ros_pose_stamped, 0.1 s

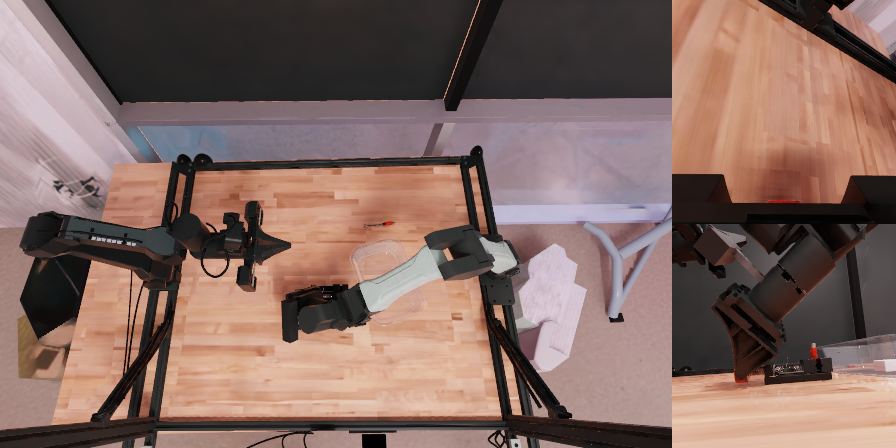R 537 75 27, 75 -33 -57, 1 -86 51, 28. Camera 447 323 1062, -1 -41 -91, -100 1 1
pose: {position: {x: 0.5370, y: 0.0745, z: 0.0272}, orientation: {x: 0.880, y: 0.113, z: 0.394, w: 0.240}}
gripper: {position: 0.0285}

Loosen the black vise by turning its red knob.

pose: {position: {x: 0.5385, y: 0.0814, z: 0.0398}, orientation: {x: 0.909, y: 0.020, z: 0.416, w: 0.014}}
gripper: {position: 0.0000}
